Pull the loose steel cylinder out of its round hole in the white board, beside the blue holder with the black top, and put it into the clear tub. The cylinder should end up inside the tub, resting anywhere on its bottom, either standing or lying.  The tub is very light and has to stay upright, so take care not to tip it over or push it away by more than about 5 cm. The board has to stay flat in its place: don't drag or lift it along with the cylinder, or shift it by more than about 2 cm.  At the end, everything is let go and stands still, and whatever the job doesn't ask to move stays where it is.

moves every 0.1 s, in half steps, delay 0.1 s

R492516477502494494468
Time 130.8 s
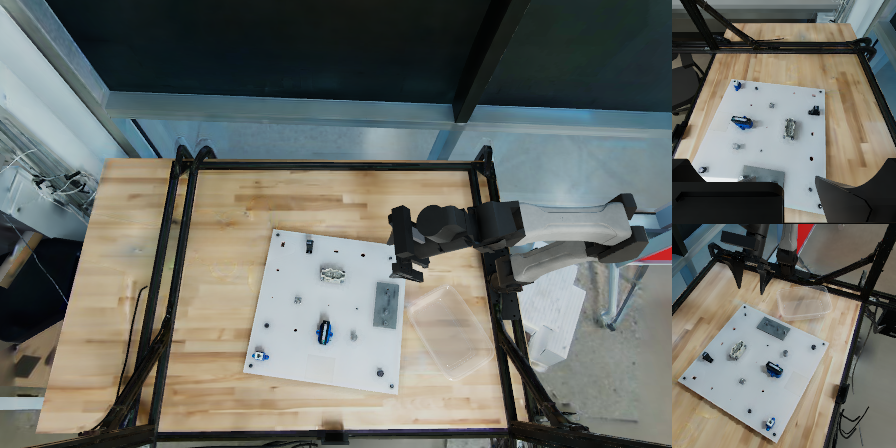C567 R535710317428569498497500600074

R484530455502490490468
R475548434502484484480
R469564427504484480500
R471570438505488478506
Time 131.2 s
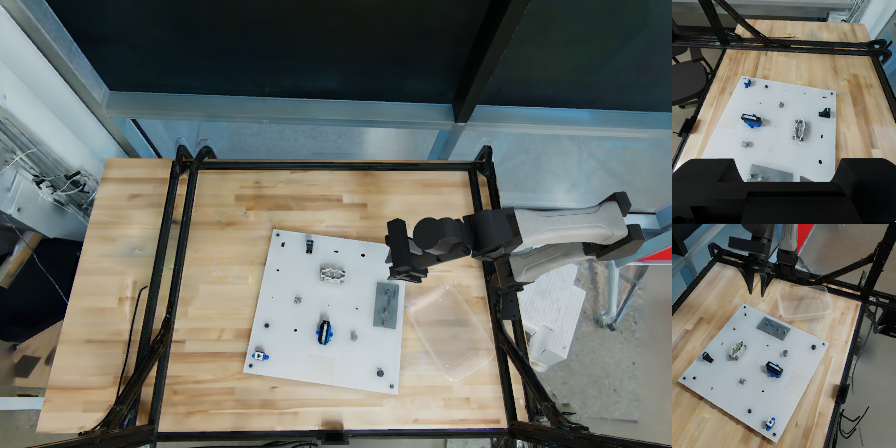C567 R533712310430571493490500599040

R474572442506490479500
R474568442506488481500
R473566444505488483500
R473572444505488483500
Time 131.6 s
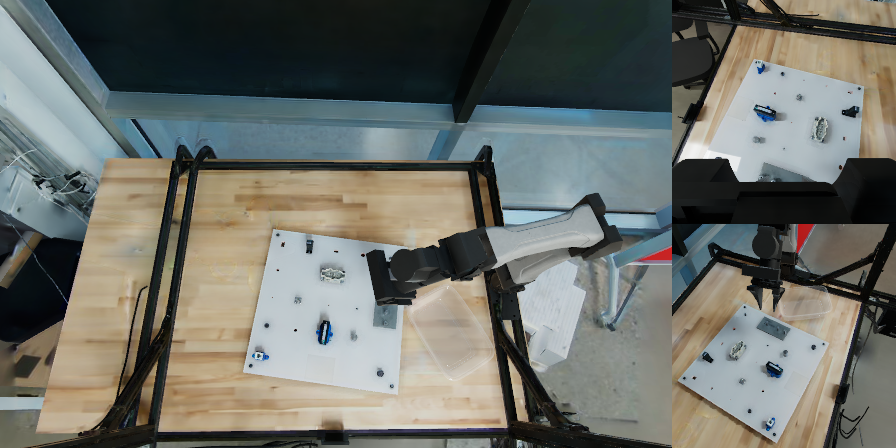C567 R530721300438578489481499598040

R475576444506488481500
R477574445505488483500
R479574450505488483500
R483570458504488484500
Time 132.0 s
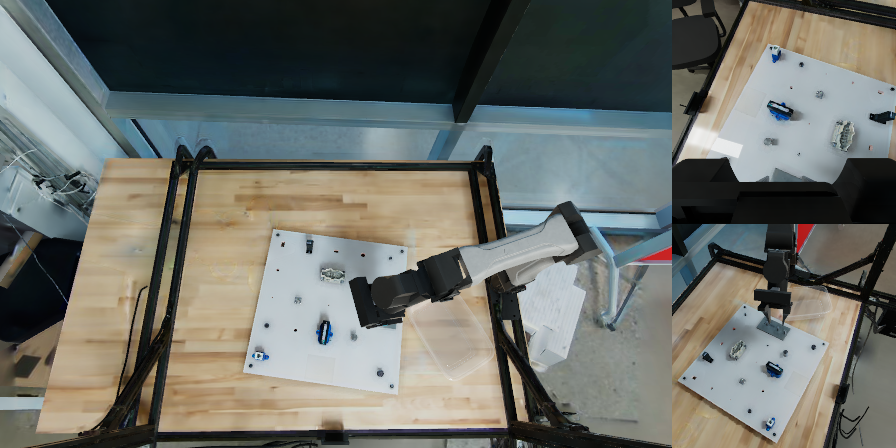C567 R527731292446583486474499596040

R485564463503490486500
R487556469503490486500
R489550474503490488500
R492546477502490490500
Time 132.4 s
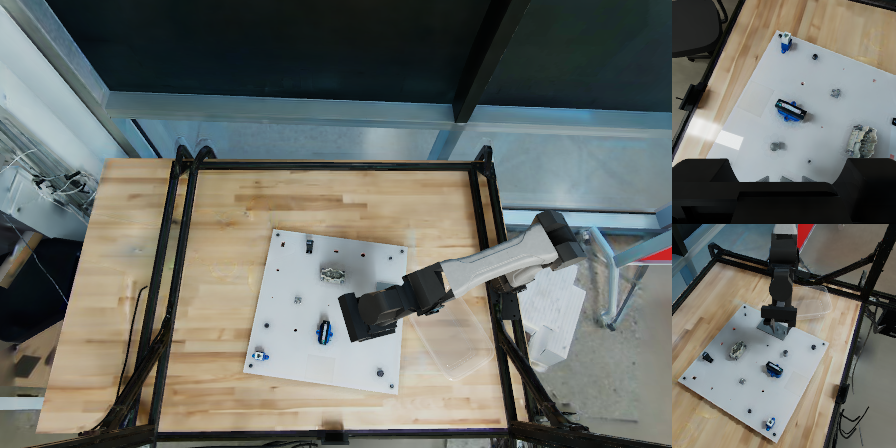C567 R524738287450586486470499596040

R497546481502490490500
R499546482503490488500
R499546480501490487500
R499544480500490489500
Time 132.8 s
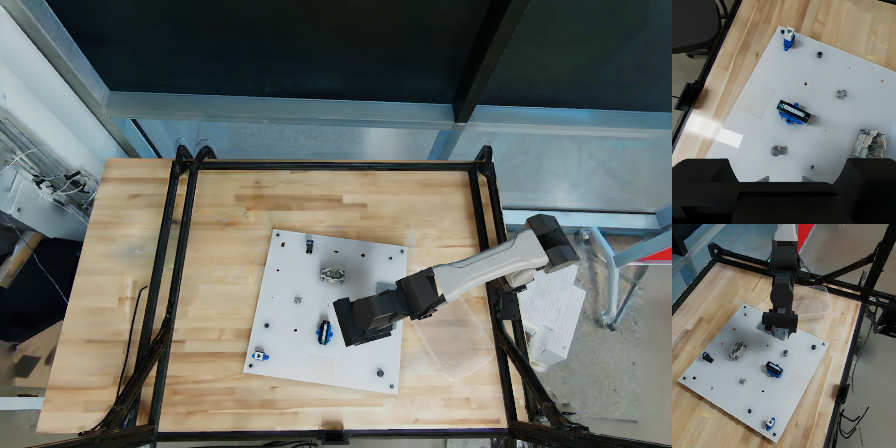C567 R523741286452587486469498595040

R501544481500488489500
R503538482502490490500
R504536484502490490500
R506532485501492492500
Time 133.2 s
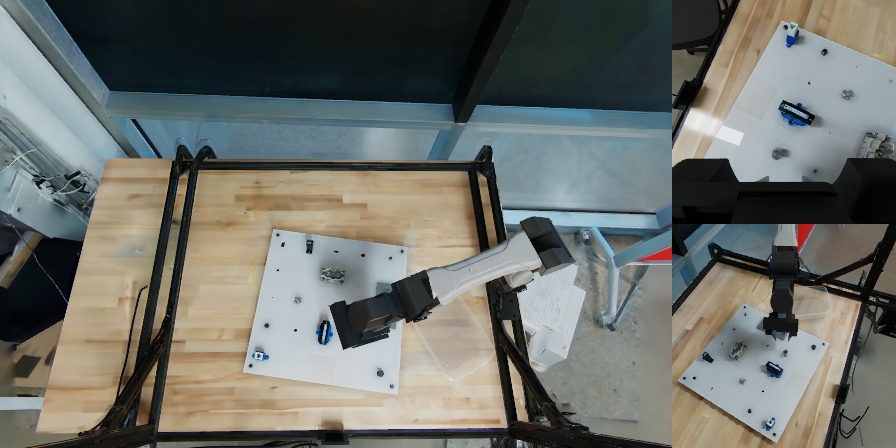C567 R522743285454587486468499595040

R505528487501492492500
R505528487501492492500
R507528488501492492500
R506526490501494492500
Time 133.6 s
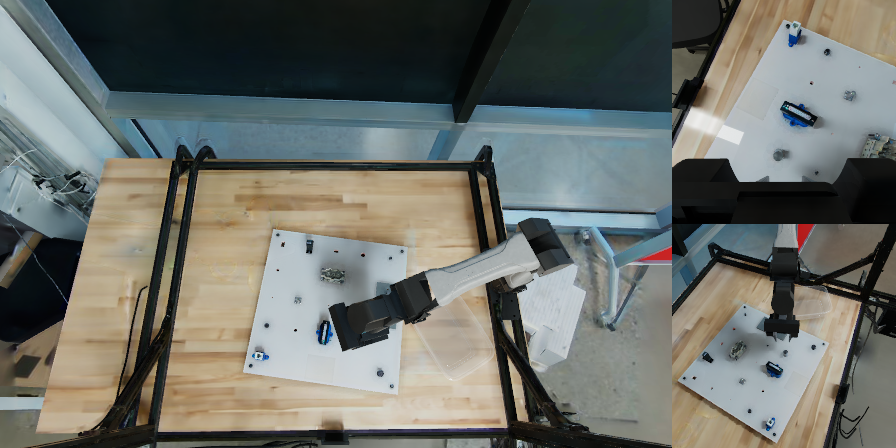C567 R522744285454588485467499594040

R505516493500496496500
R503508499
hold
hold
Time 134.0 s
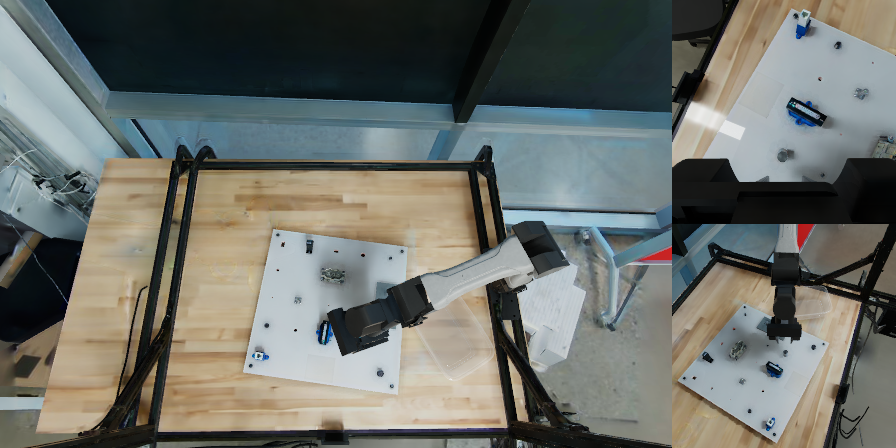C567 R523746283457589484464500593040

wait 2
R493516495
R485528489
R485530489
R485532489
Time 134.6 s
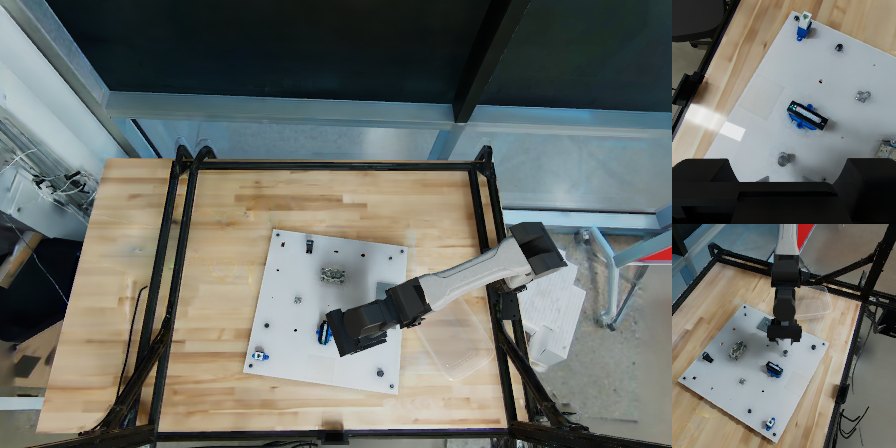C567 R521748283457589484464500593040

R483524489
R481520488
R481518488
R484512491
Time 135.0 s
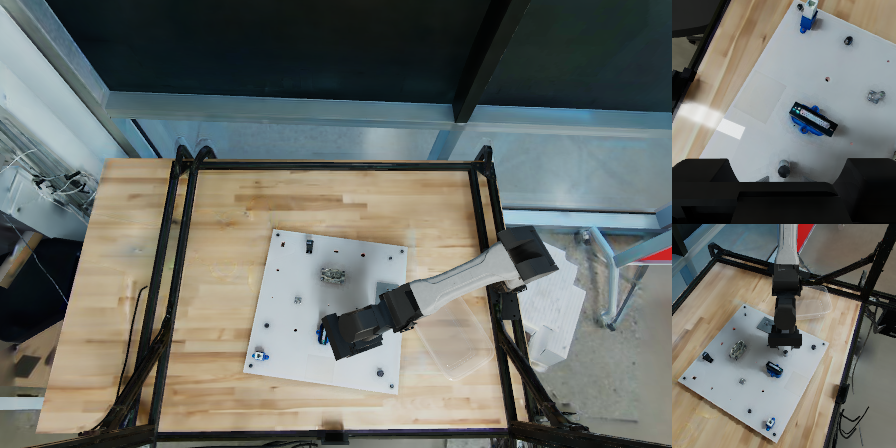C567 R520753282458589484464500593040

R484508491
R484508491
R484510491
R484510491
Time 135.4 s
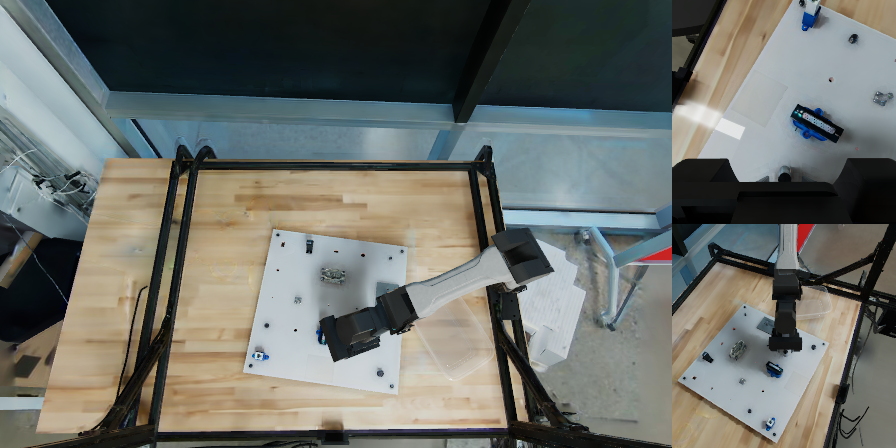C567 R519755281458589484464500593040

R486504492
R488500493
R490496494
R490494494
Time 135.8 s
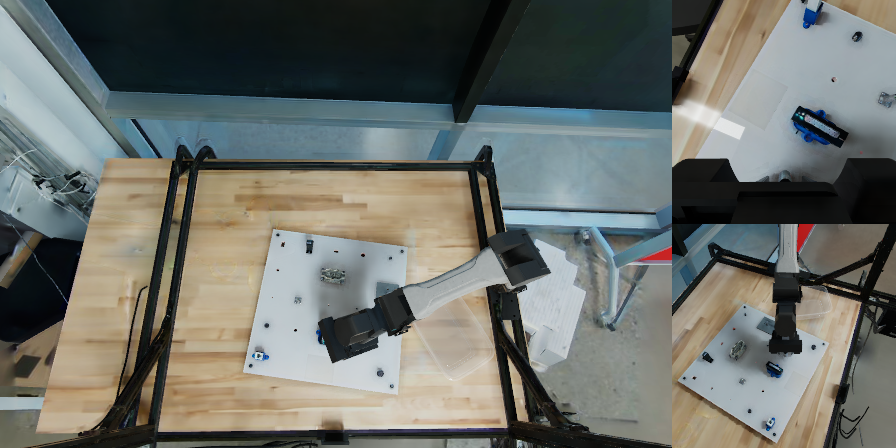C567 R518757281458589484464500593040

R492496494
R491496496
R493498497
R496500498
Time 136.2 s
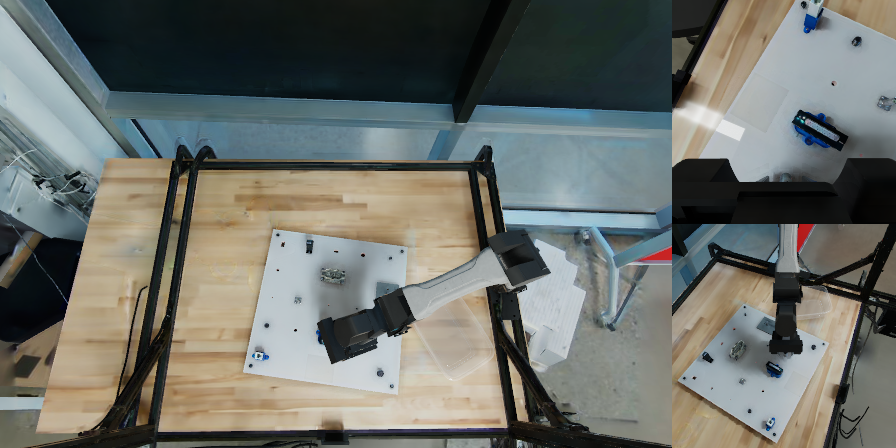C567 R517757280457589484463500593040

hold
hold
hold
hold
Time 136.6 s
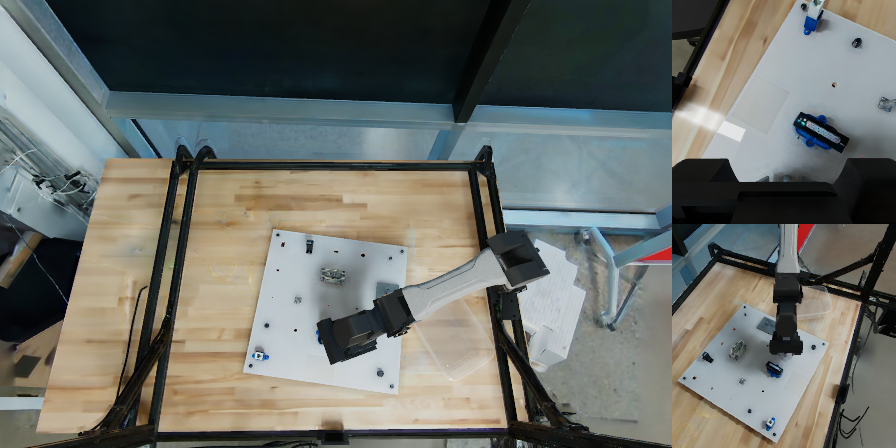C567 R517757280457589483464500593040

hold
R499500502501500498460
R499500502501500498460
R501500503501500498472
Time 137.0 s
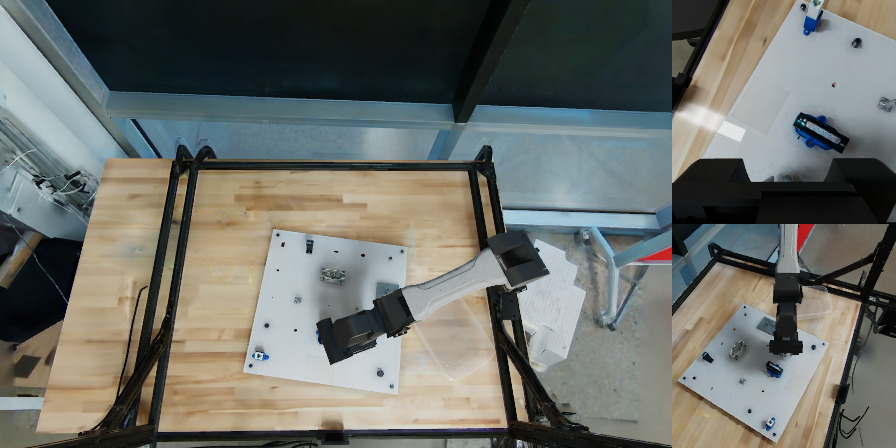C567 R517756280457589484464500593021

R506502502501500498487
R506500502501498498487
R506500502501500498487
R506492502
R506484502
R506474502
R504462502
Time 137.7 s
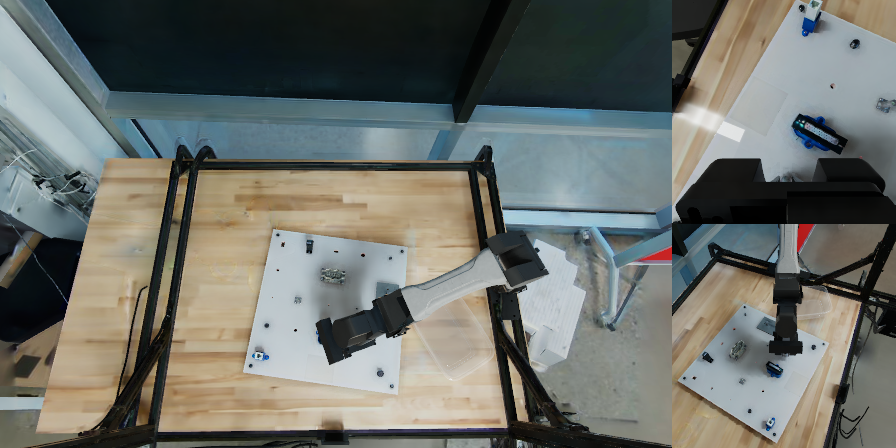C567 R516756280457589484465500594013

R504452502
R506442502
R505432504
R505422504
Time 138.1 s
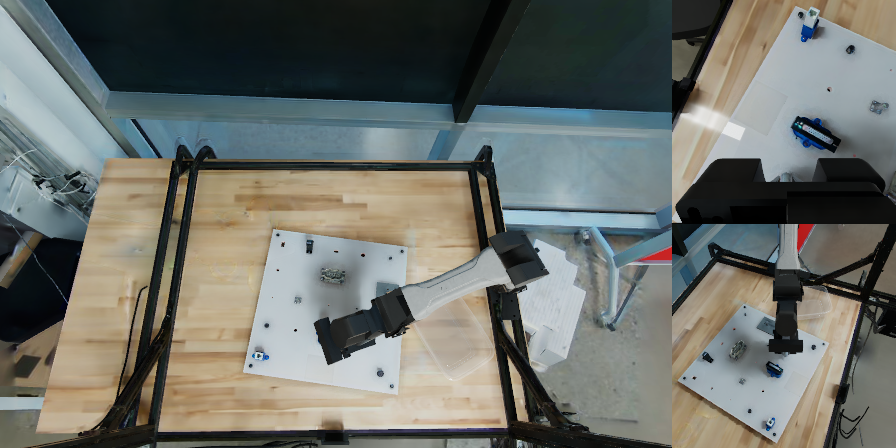C567 R516752280458590485465500594013

R506412502
R507408503
R509426504
R515444506
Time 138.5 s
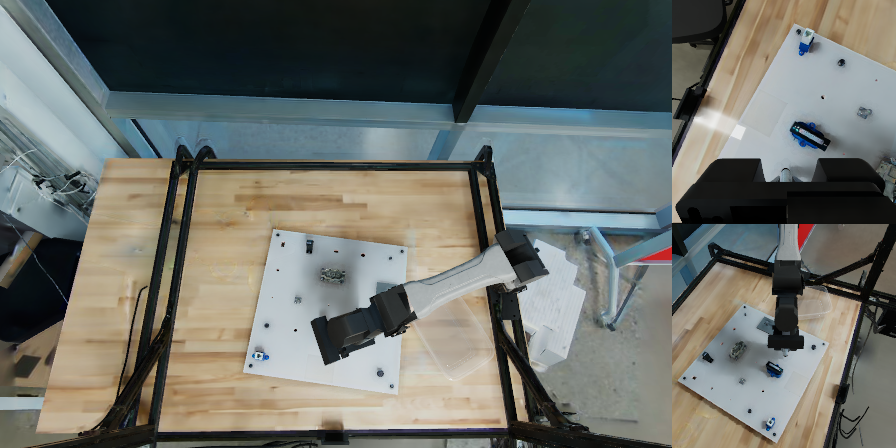C567 R515744279459590485465500594013

R517460507
R515462506
R508460506498500506490
R507458503497498507490
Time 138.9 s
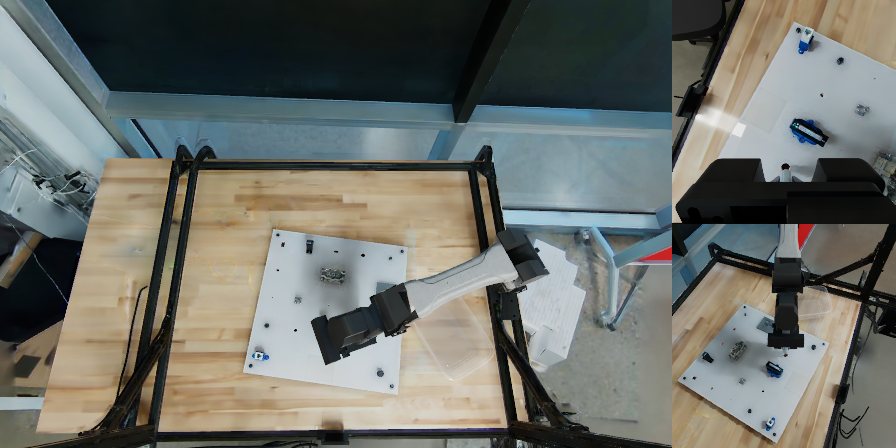C567 R516743280460591485465500594013

R504462502497500507490
R501472503498500506490
R499490502
R499504502
